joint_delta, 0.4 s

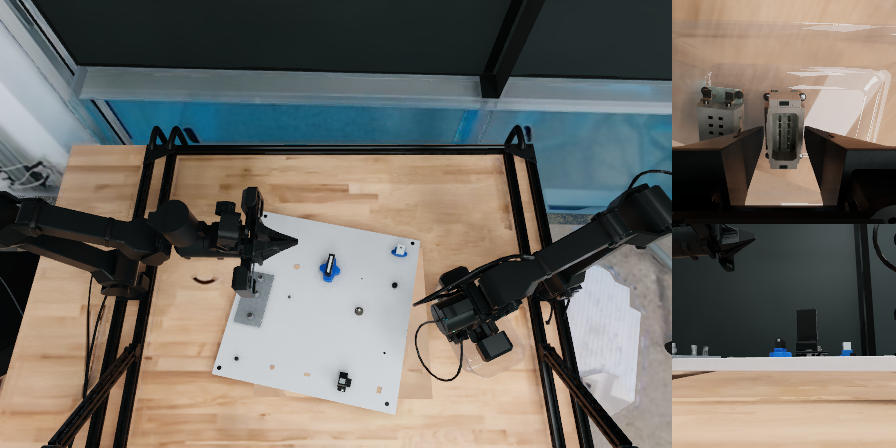R joints 23 81 43 -53 0 -1, 187 82 41, -1 0 -100, -42 91 0, 33. Camera 456 316 1024, 1 -42 -91, -100 -2 0

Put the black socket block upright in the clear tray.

R502482591393500503499
